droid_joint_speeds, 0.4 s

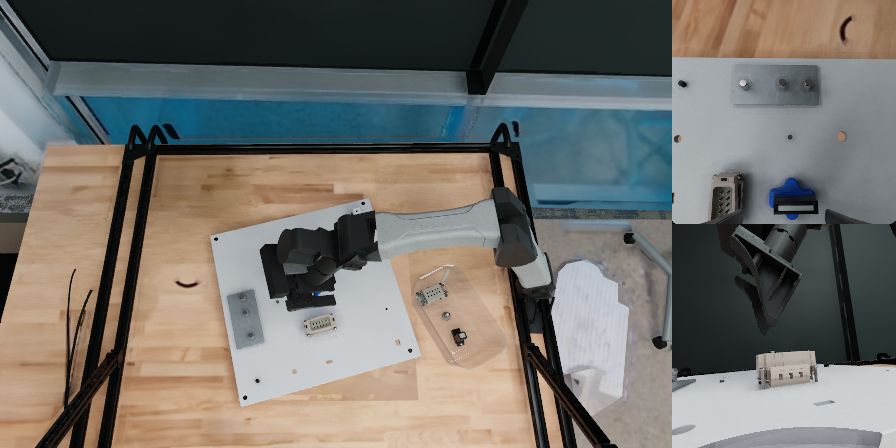R joints 2 121 109 -49 -5 -12, 487 26 115, 48 11 -87, 25 -97 2, 71. Camera 452 307 1060, -2 -41 -91, -100 1 2

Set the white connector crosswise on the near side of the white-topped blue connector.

[0.21, 0.00, -0.18, 0.07, 0.05, 0.15, 0.20]
